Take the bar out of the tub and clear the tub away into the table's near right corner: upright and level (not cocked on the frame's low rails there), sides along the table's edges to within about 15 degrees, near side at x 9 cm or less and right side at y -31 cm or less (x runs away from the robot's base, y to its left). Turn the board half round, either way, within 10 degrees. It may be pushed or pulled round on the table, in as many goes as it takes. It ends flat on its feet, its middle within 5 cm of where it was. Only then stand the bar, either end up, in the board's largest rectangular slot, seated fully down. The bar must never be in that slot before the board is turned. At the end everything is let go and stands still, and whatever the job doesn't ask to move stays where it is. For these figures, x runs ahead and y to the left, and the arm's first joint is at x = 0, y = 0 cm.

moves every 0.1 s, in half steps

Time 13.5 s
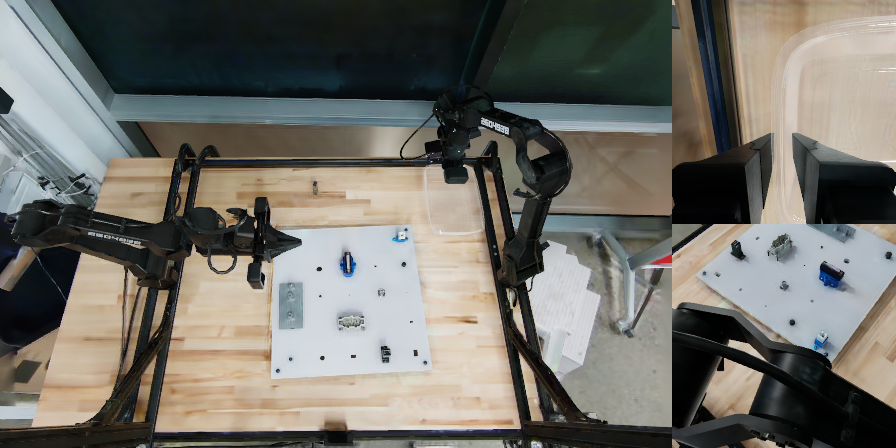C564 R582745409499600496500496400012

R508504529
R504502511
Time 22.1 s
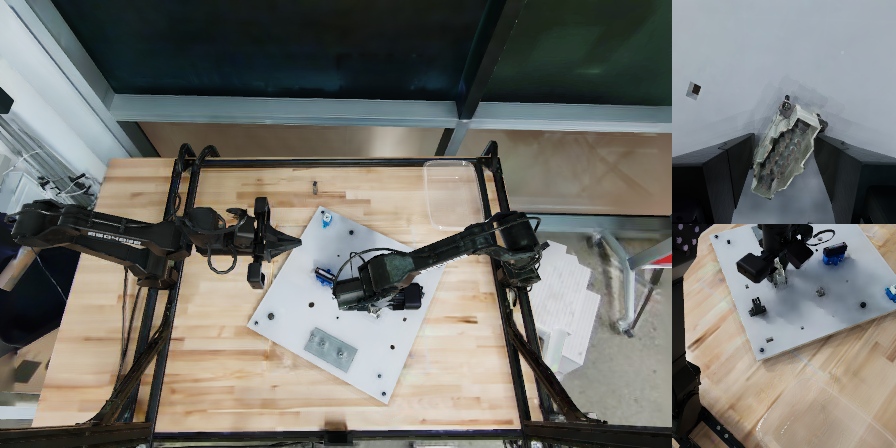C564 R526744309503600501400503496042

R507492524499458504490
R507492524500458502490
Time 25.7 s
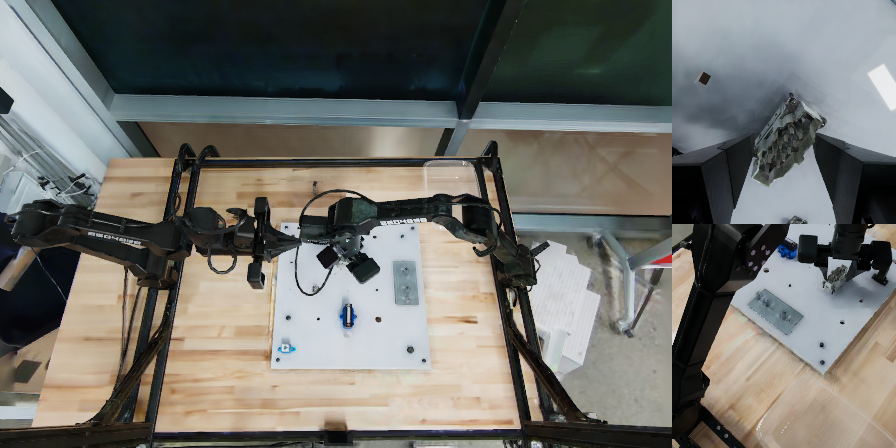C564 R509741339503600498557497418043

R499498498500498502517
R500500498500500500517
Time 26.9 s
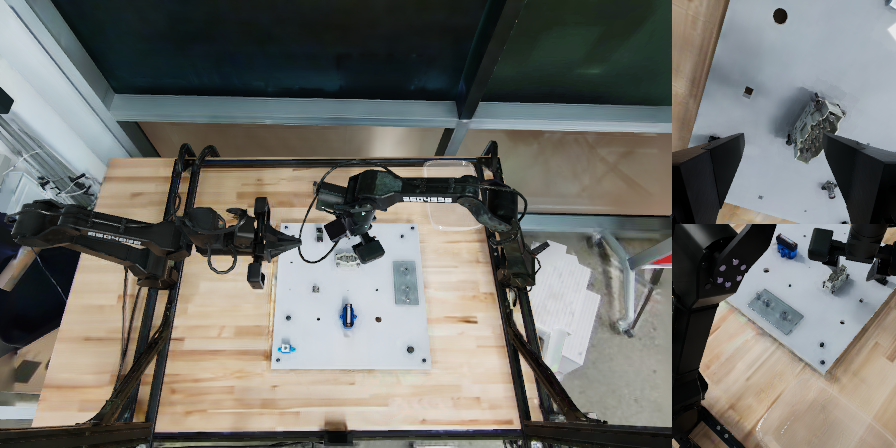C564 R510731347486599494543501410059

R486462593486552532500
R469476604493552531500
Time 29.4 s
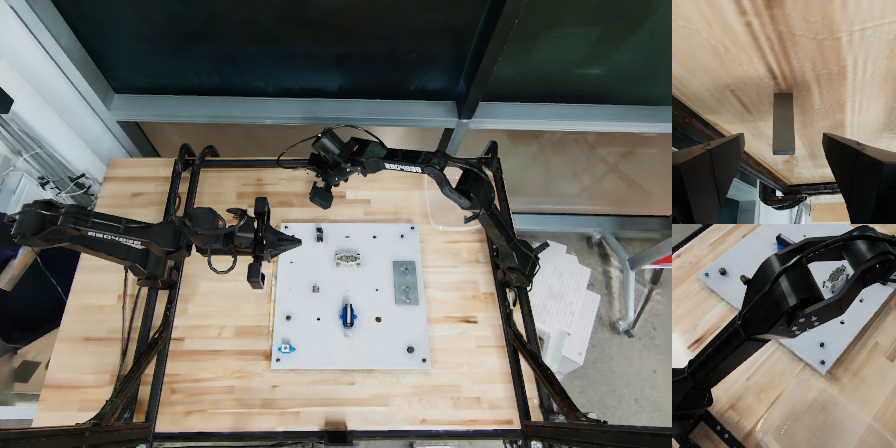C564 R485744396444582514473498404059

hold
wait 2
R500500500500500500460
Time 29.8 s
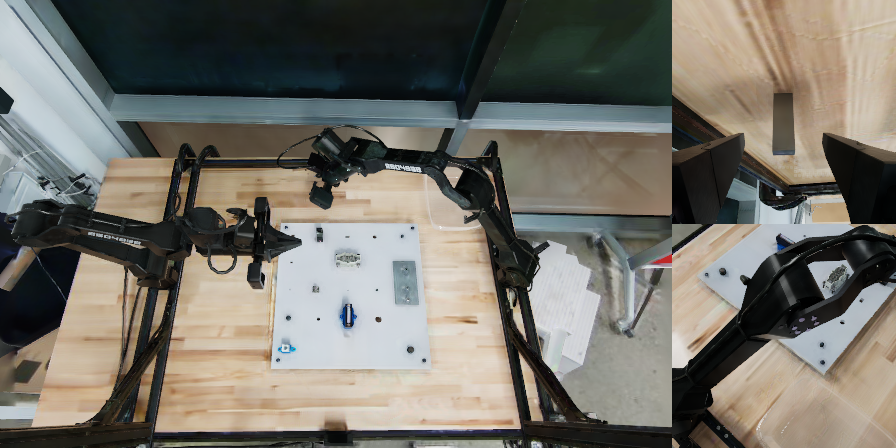C564 R485744396444582514473498404059

R501500502500502500460
R500500500500500498460
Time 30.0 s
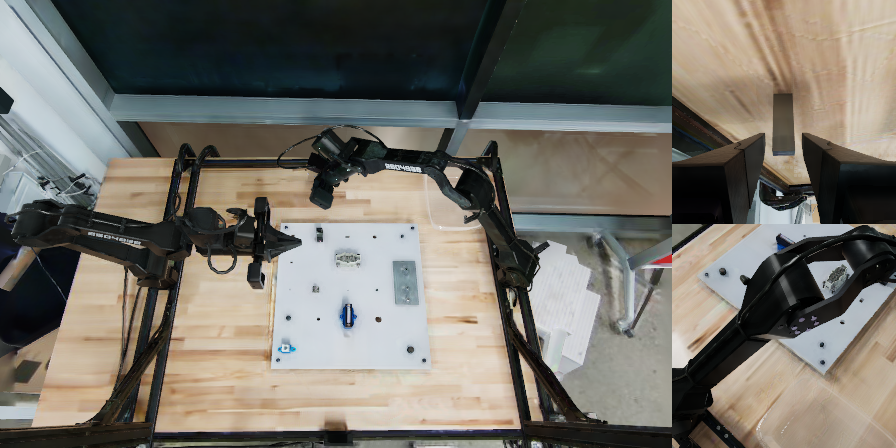C564 R485744396444582514473498404027

R500498500502500500473
R500500500500500500485
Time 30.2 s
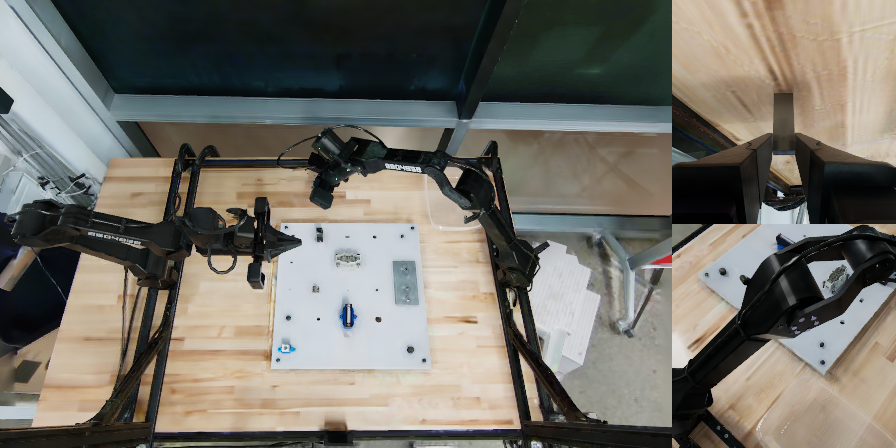C564 R485744396444582514473499404016

R500502500500500500485
R500500500500500500485
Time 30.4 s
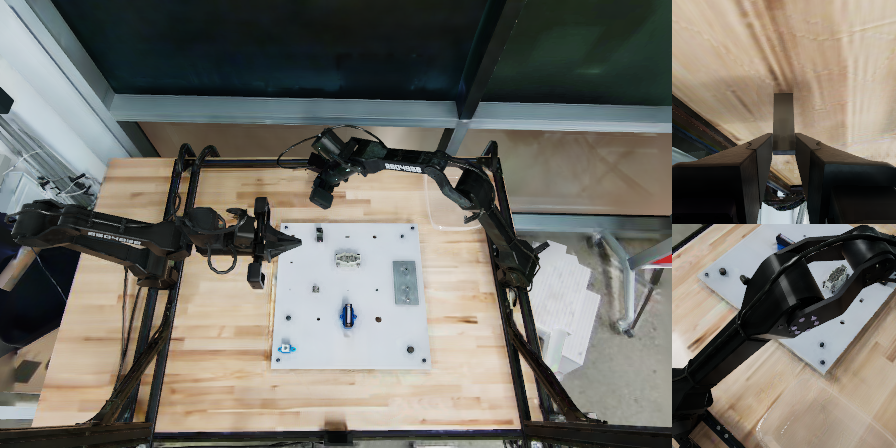C564 R485744396445582514473499404016

hold
hold
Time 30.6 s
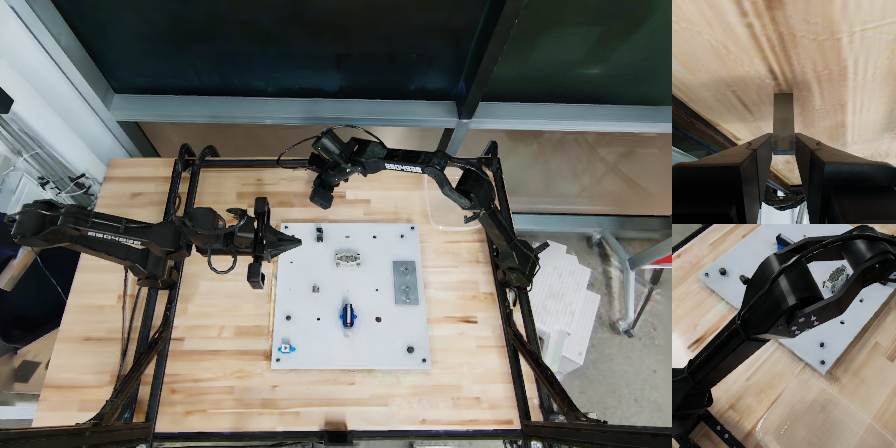C564 R485744396444582515473499404016

R499474496
R496448491
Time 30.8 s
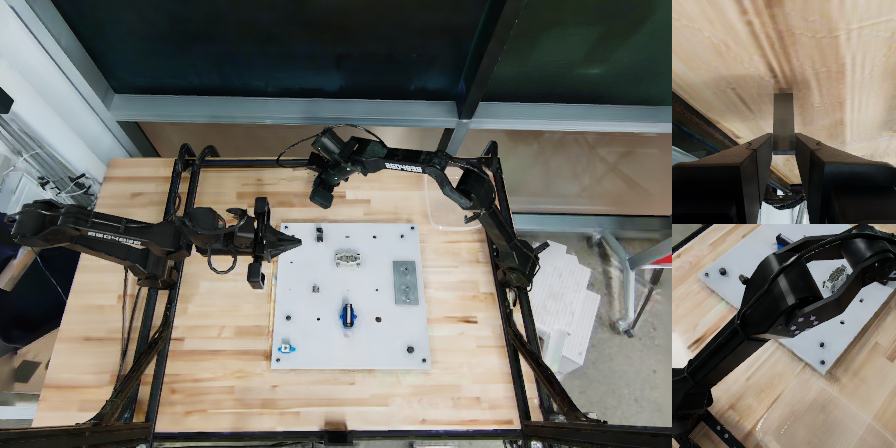C564 R485741396445582514473499404016

R490434475499496504490
R485438461497494505490
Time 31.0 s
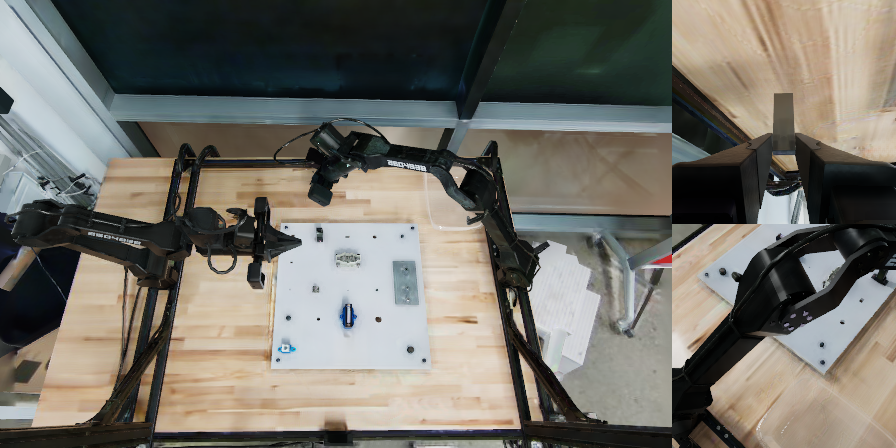C564 R484735393443581513474498403016

R476458437493488511490
R470472419492484515490
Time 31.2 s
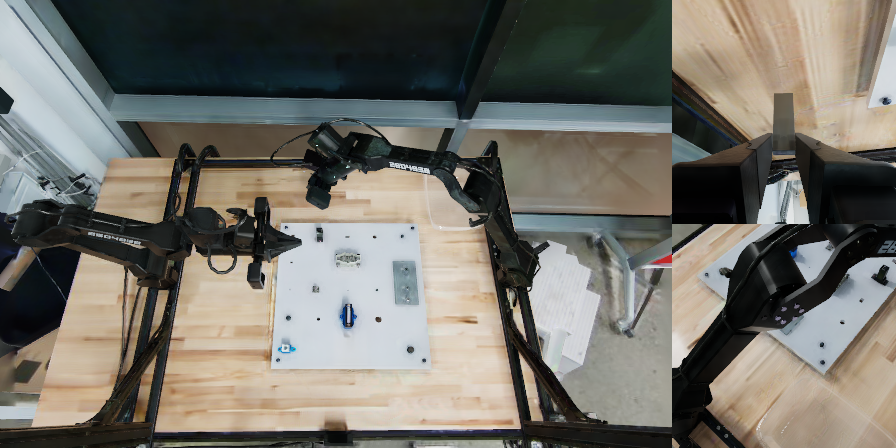C564 R482731389441580511477496403016

R465488407489482520490
R464494403489480522490
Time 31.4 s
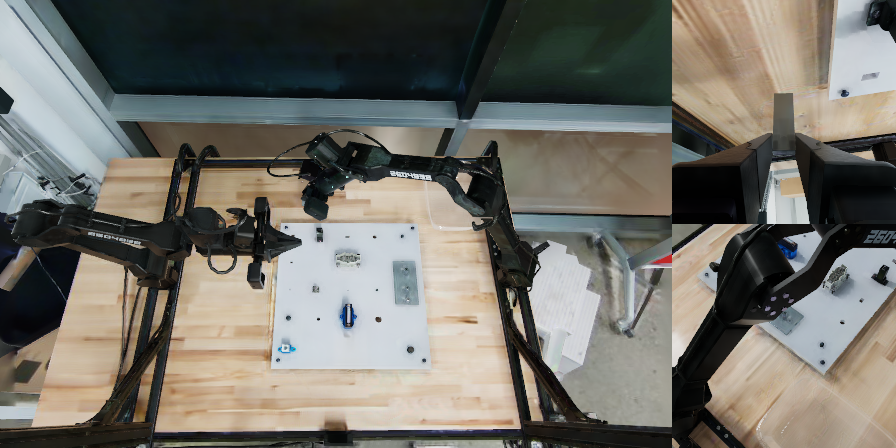C564 R477730377434575502485490402016

R466498408489480520490
R468500410490480518490
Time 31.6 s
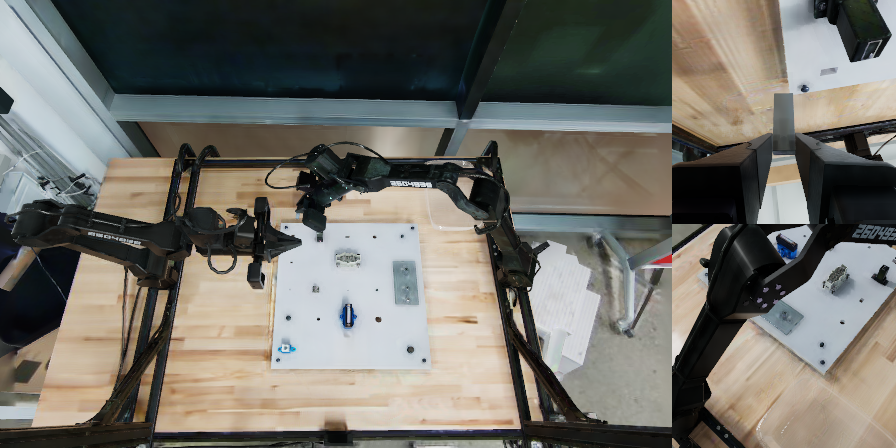C564 R474730368429570494493485401016

R476506428492486515490
R485514443494490509490
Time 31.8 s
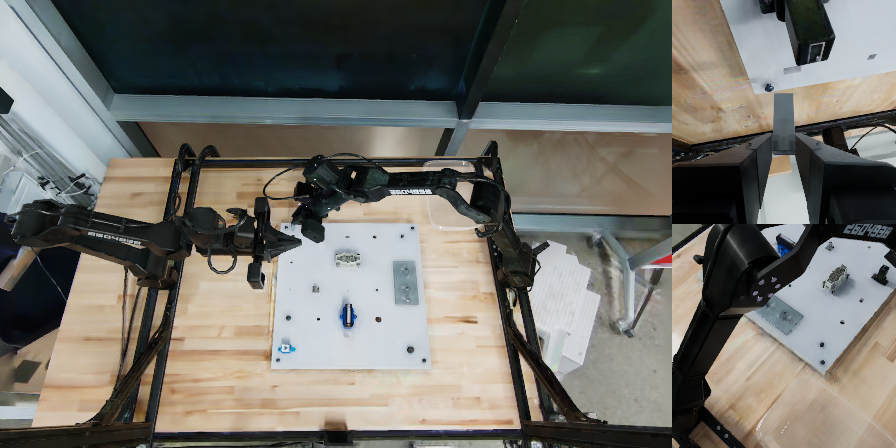C564 R472731361426567489498482402016

R493518470497496503490
R496520483
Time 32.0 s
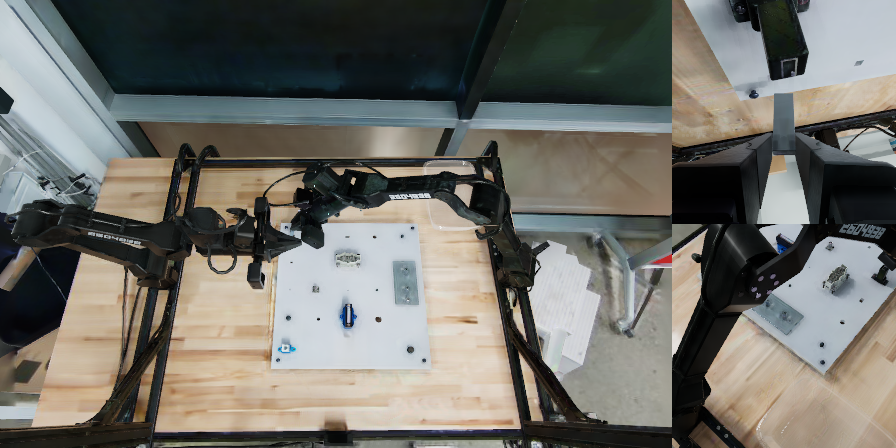C564 R472732358426566488500481402016

R499512494
R500506498
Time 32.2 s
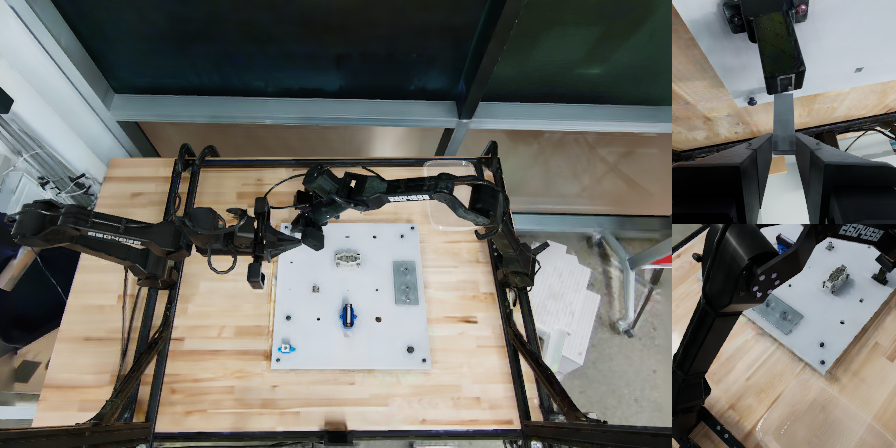C564 R472734357426566488499481402016

hold
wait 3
R498506500
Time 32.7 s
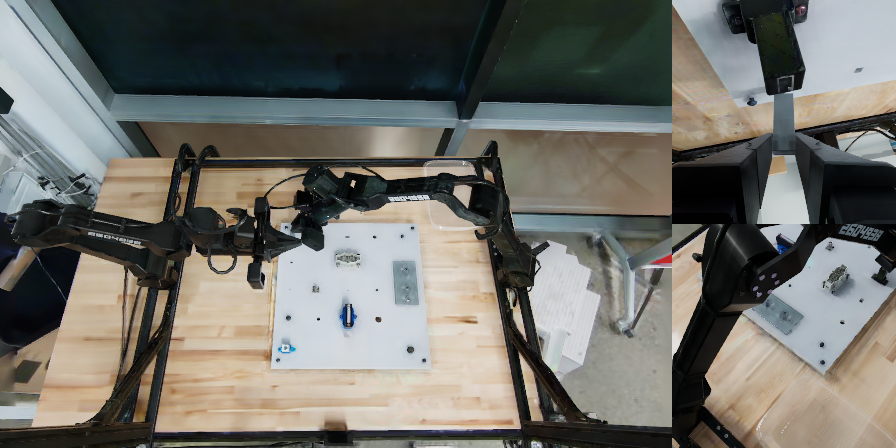C564 R471734357426566488499481402016

R498512501
R500518500
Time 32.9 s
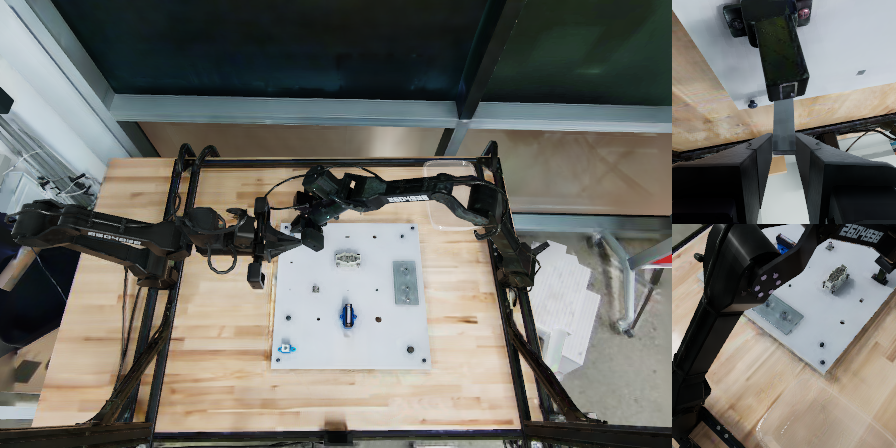C564 R471735357426566488499481402016

R502520500
R502514500
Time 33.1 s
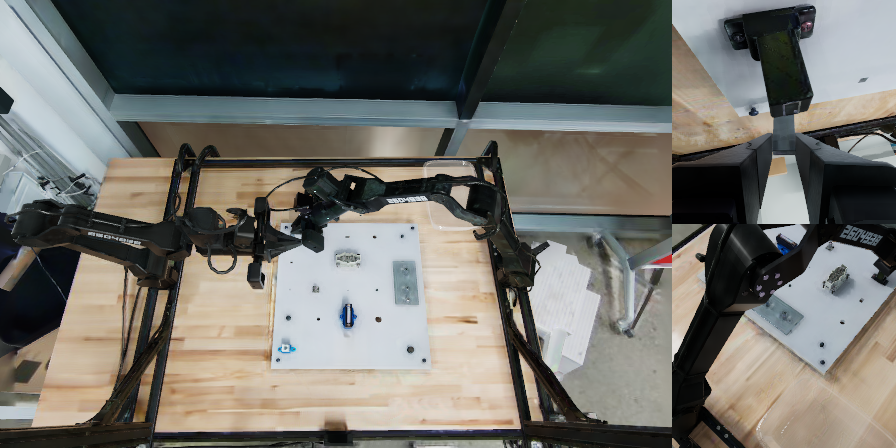C564 R471736357426566488499481402016

R501508504
R504508509
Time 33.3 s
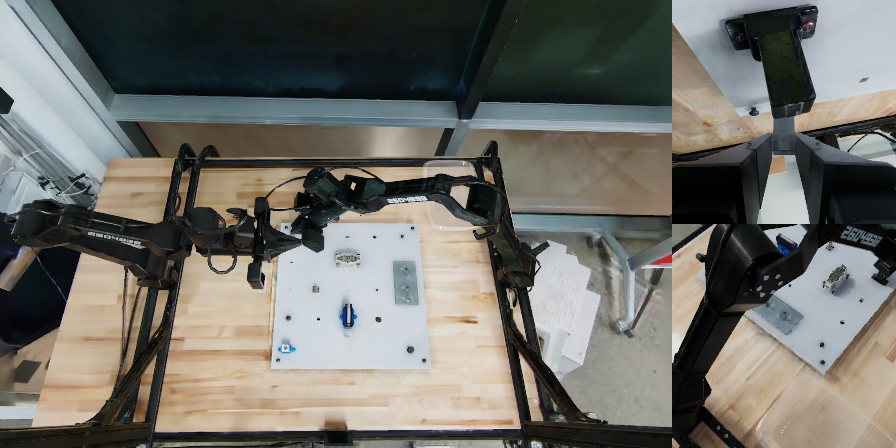C564 R471736358425565488500481402016

R507508512
R507506512
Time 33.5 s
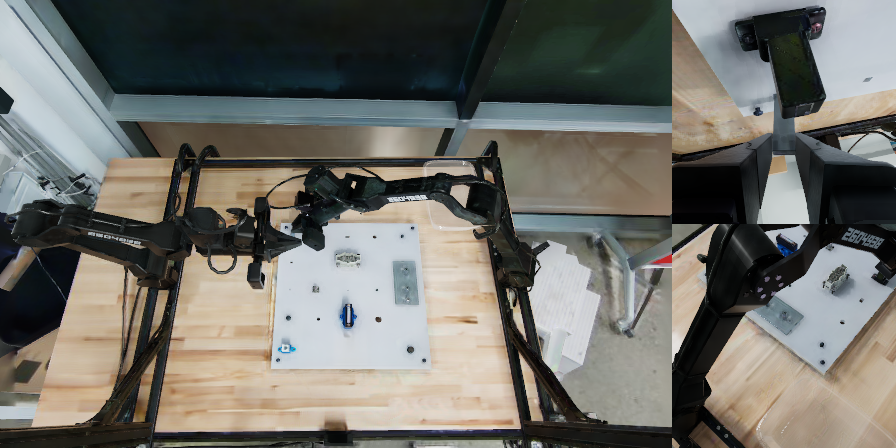C564 R472737359425565487500481402016

R510508511
R508508508
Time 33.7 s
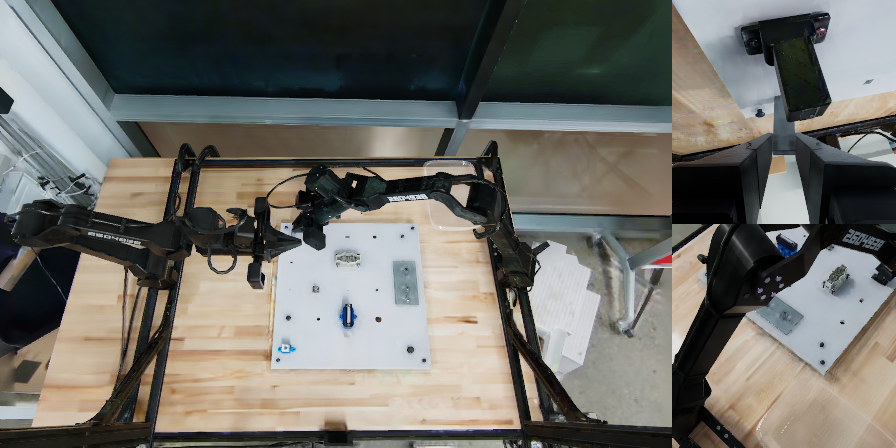C564 R472737359425565487500481402016

R508506508
R503508503509500490490
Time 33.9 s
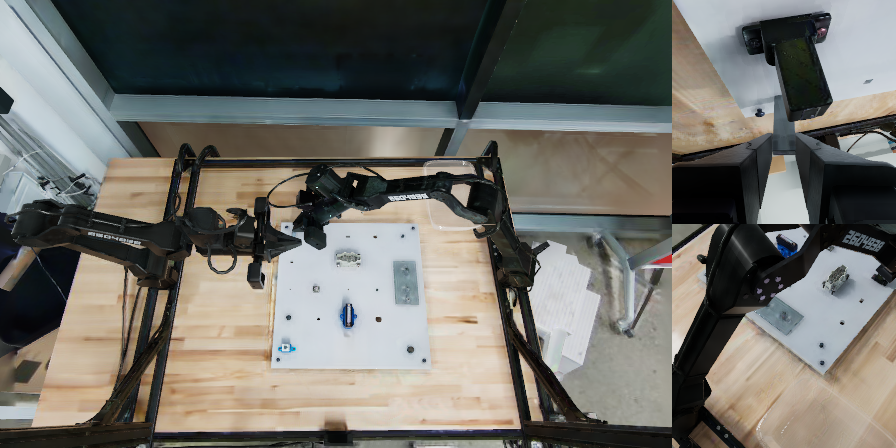C564 R472737359425565487501481402016

R500510500515498481490
R495512497518498476490
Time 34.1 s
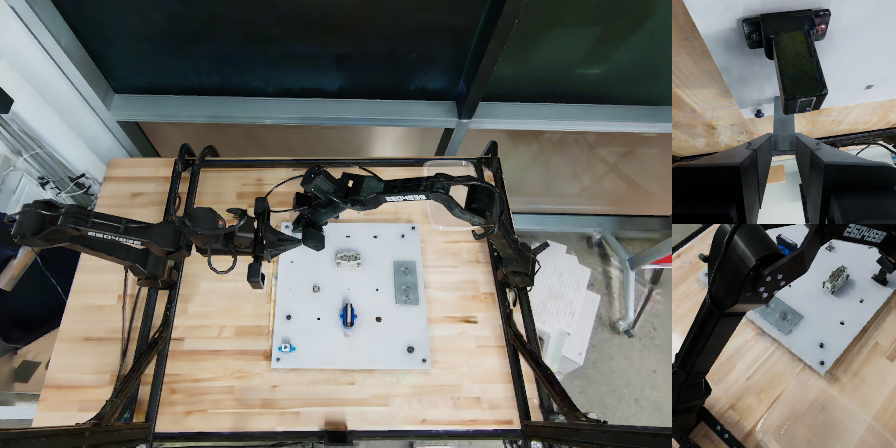C564 R472737359430571490501487401016

R493514494518500476490
R492516492516500477490
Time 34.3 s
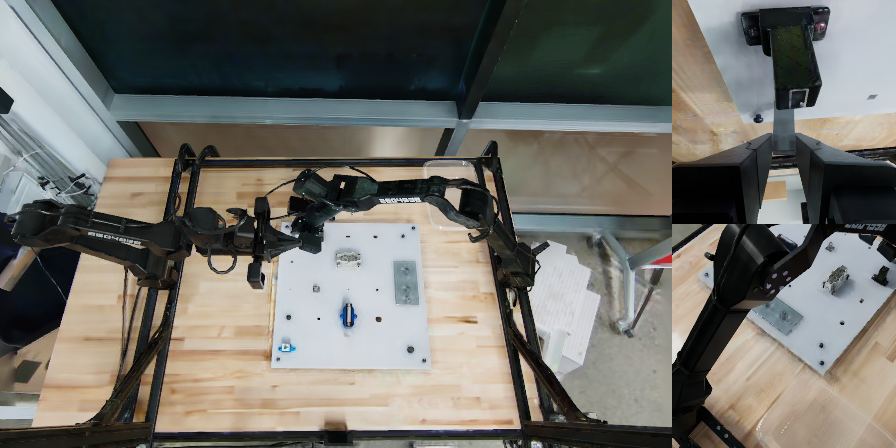C564 R471739358436577495500493400016

R492516490515500479490
R495510495509500488490
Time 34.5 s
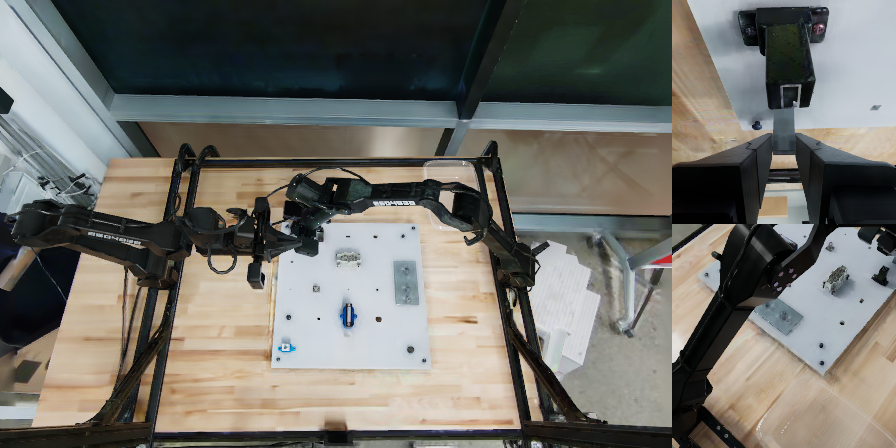C564 R471740358442581499499498400016

R497510497503500495490
R499512498
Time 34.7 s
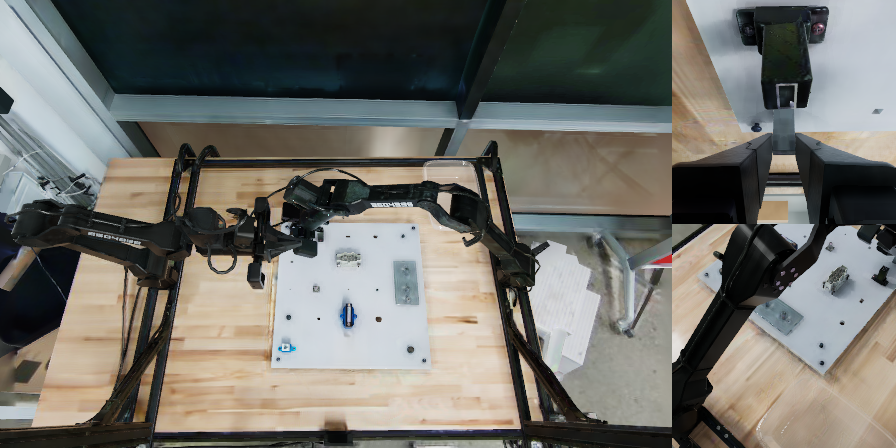C564 R470741357443582499499499400016

R499510498
R500510500
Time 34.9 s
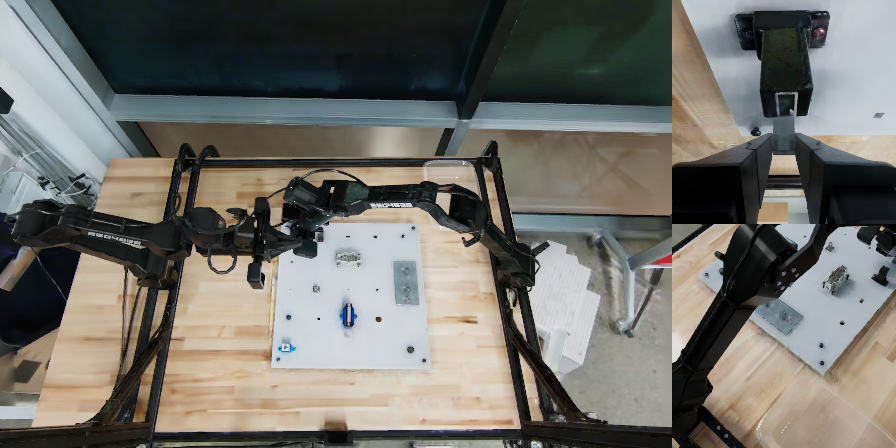C564 R470742357443582499499499400016

R500512500
R500512500
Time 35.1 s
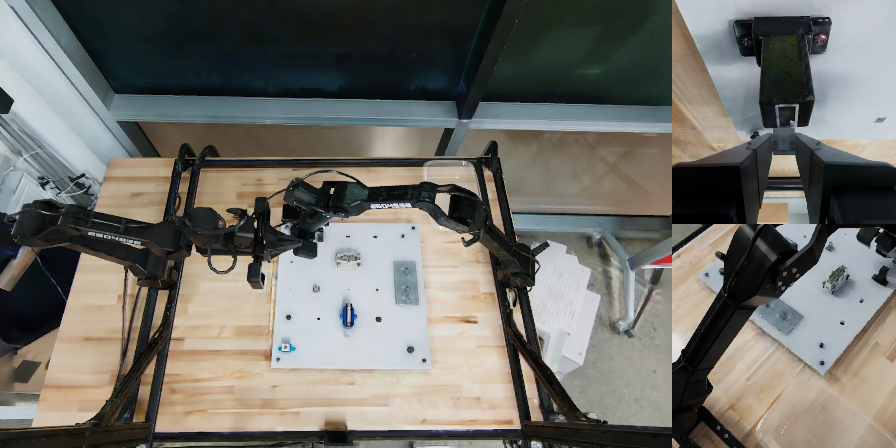C564 R470743357443582499499499400016

R502512500
R500510498
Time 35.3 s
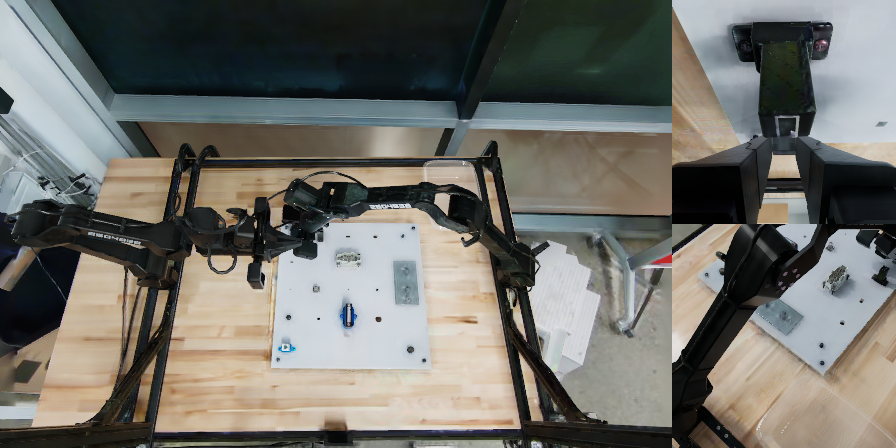C564 R470744357443582499499499400016

R500506500
hold
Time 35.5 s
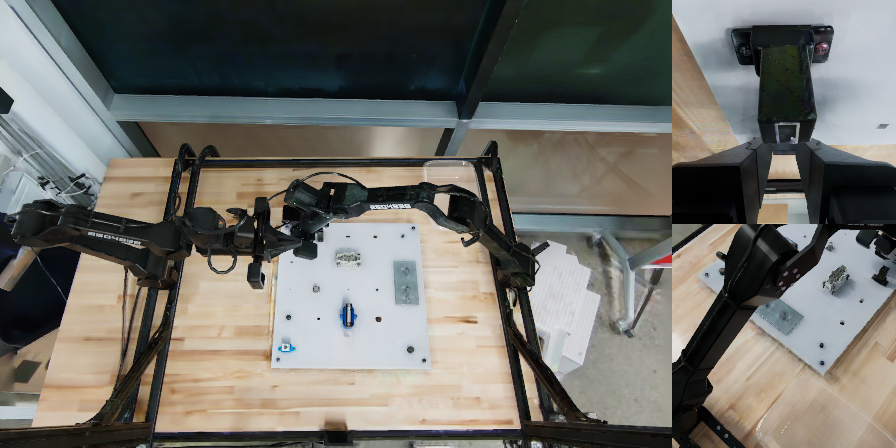C564 R470744357443582499499499400016

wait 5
R502502500500500500529
R500502500500500500529
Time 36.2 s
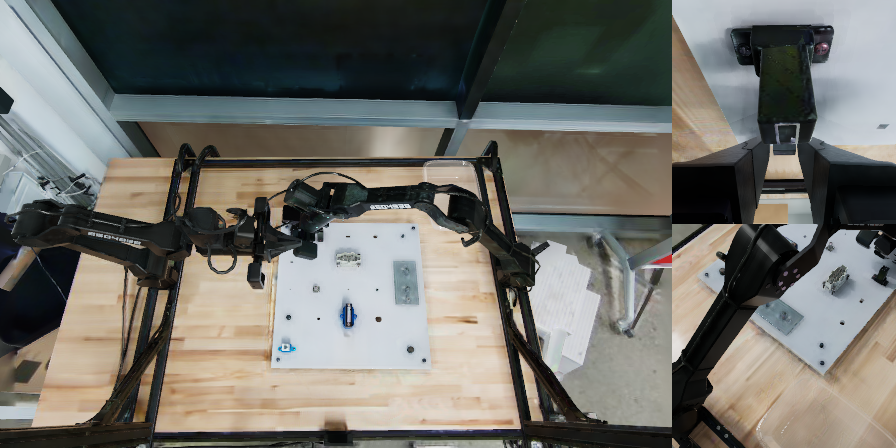C564 R470744357443582499499499400029

R500502498500500500523
R502500500500500500505
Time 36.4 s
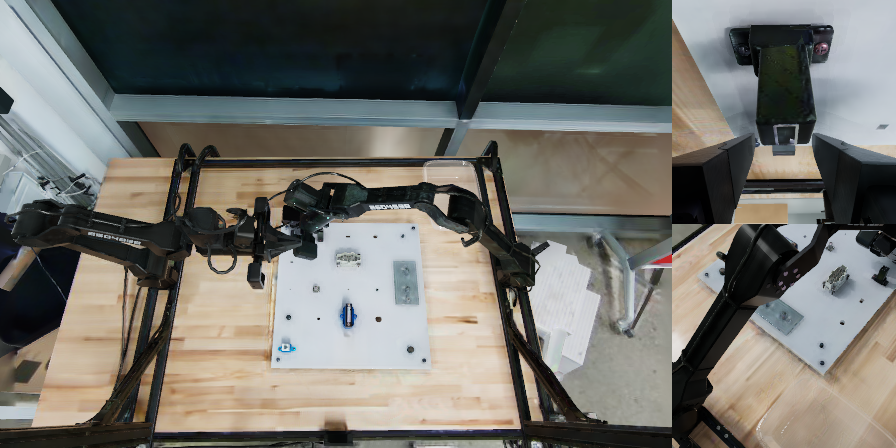C564 R470744357443582499499499400042

hold
hold
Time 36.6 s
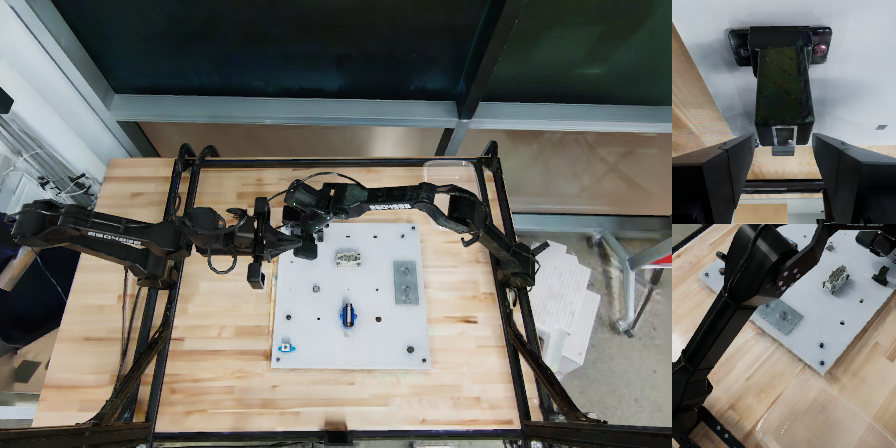C564 R470744357443582499499499400042

hold
R508478500
R518458502
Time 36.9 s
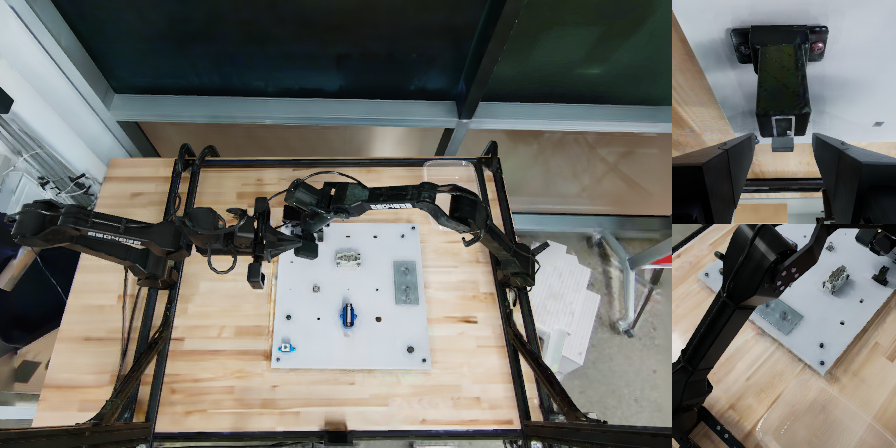C564 R471742357443582499499498400042

R529436509
R539430516
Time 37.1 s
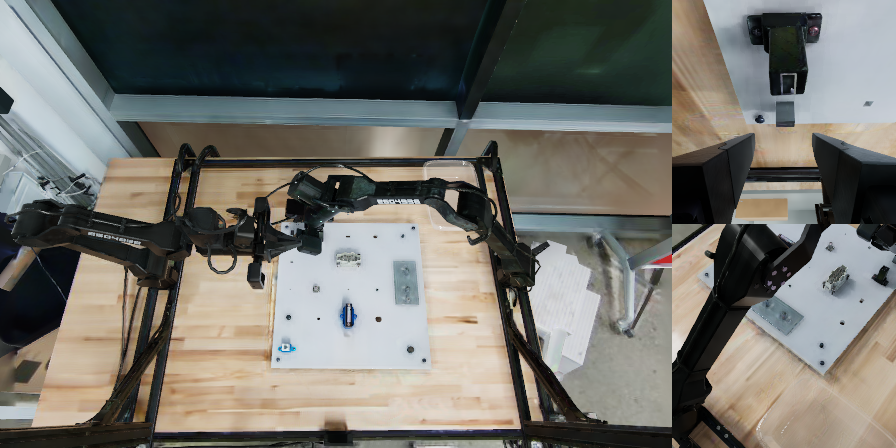C564 R474735358443582499499499400042

R548422524
R554424531
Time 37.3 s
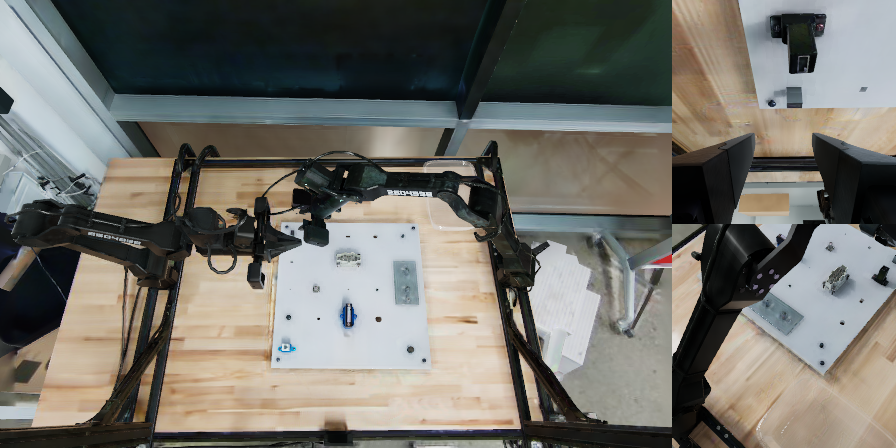C564 R479727361442582499499498400042

R535452519
R513486505
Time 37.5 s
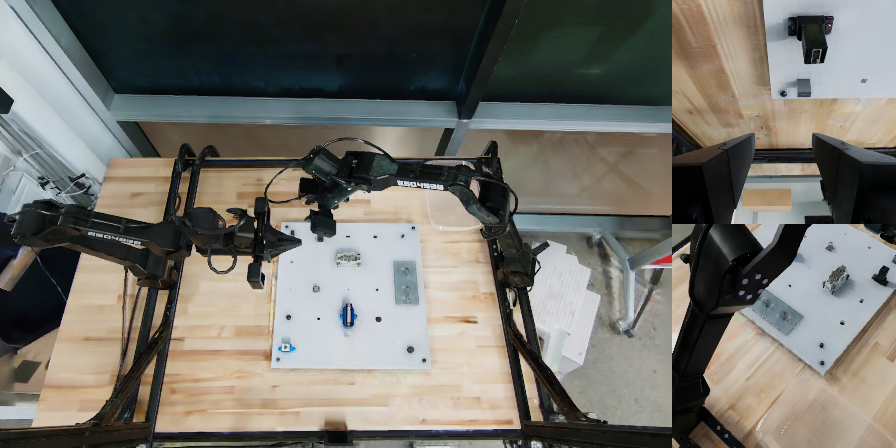C564 R482722363442582499499499400042

R501504496
hold
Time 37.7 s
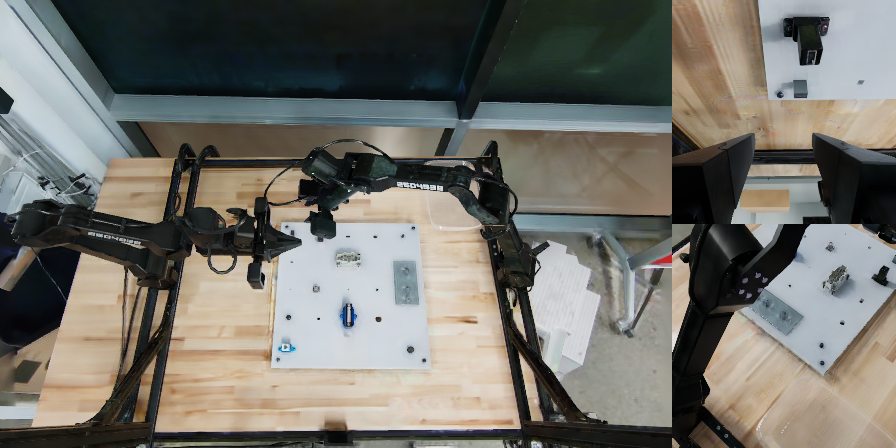C564 R482723362442582499500499400042

hold
hold
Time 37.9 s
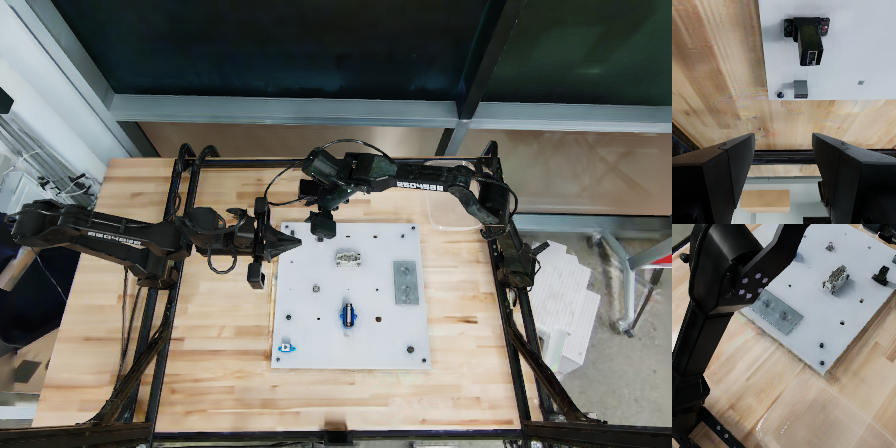C564 R482723362442582499500499400042

hold
hold
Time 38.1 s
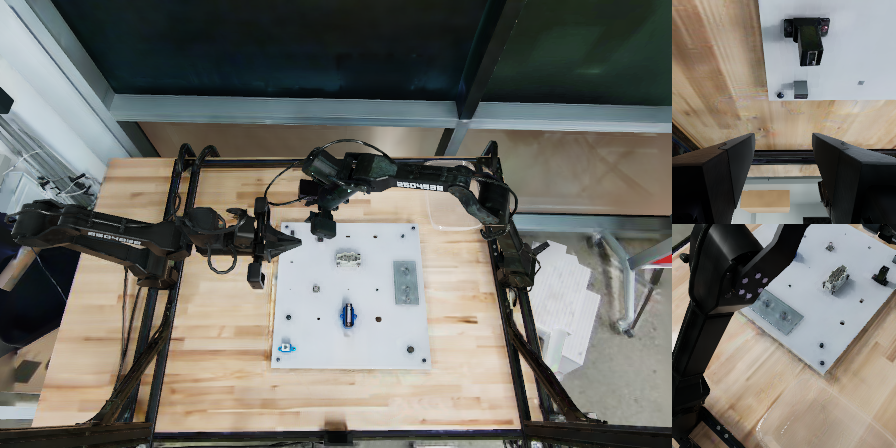C564 R482723362443582499500499400042

hold
hold
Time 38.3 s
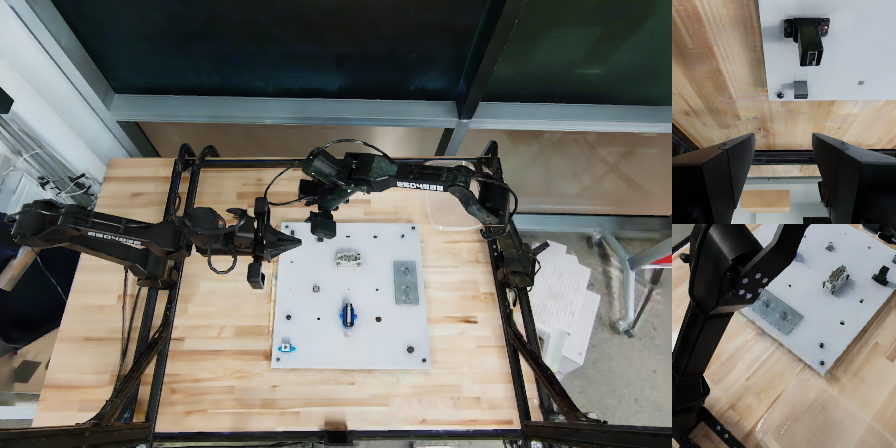C564 R482723362443582499500499400042

hold
hold
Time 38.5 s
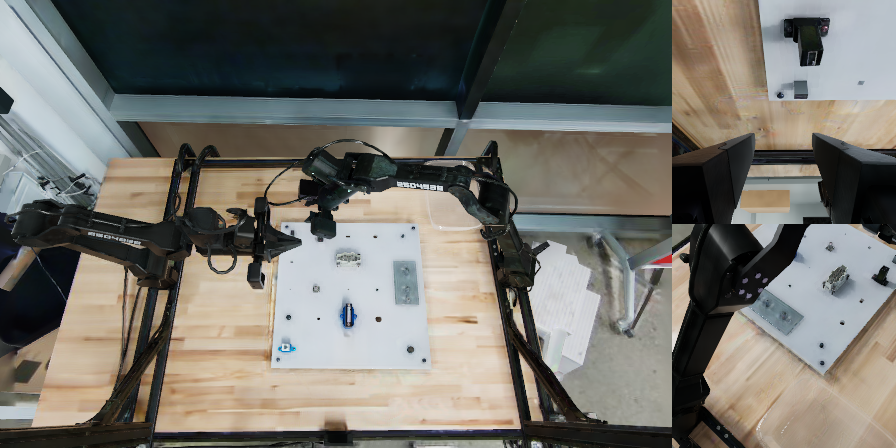C564 R482723362442582499500499400042

hold
hold
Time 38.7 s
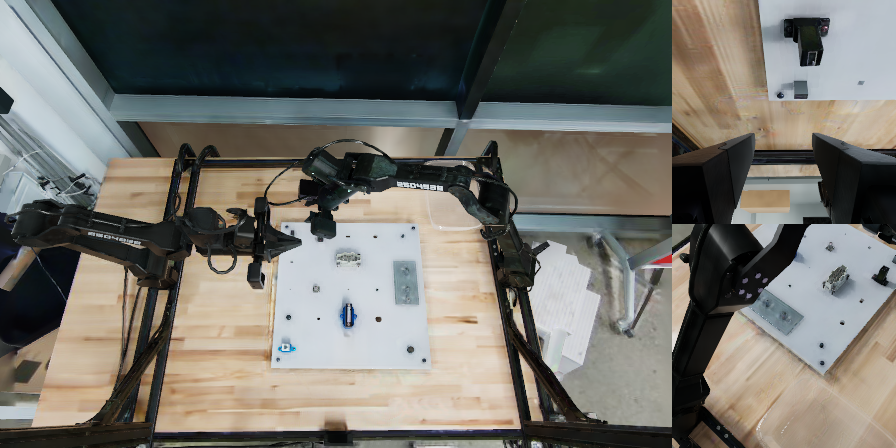C564 R482723362443582499500499400042

hold
hold
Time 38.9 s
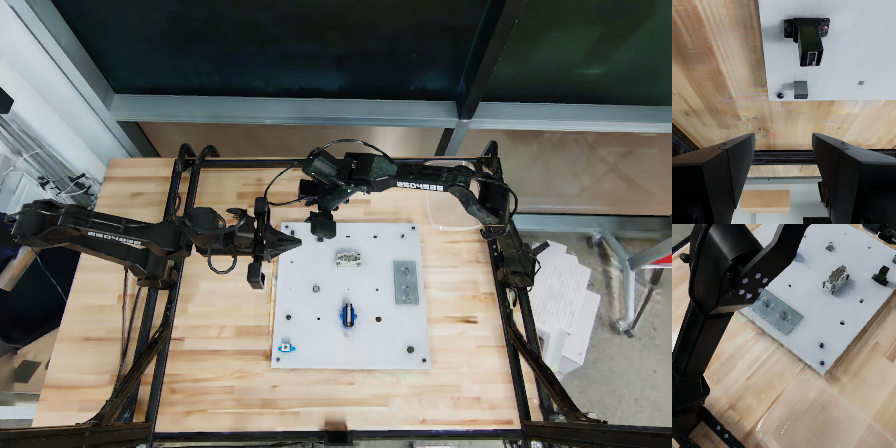C564 R482723362443582499500499400042

done
